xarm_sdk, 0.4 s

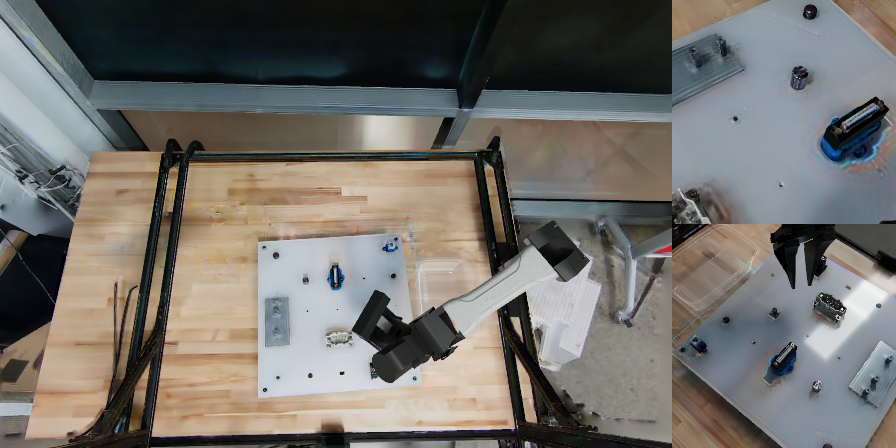R 385 128 110, 64 -44 -63, -53 -85 6, 29. Camera 471 268 1065, -2 -37 -93, -100 1 2
arm.set_servo_cartesian([385.1, 128.0, 109.6, 174.6, -50.5, -27.7])
arm.set_gripper_position(332)

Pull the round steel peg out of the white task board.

arm.set_servo_cartesian([453.9, 93.8, 118.6, 179.9, -52.6, -47.6])
arm.set_gripper_position(329)
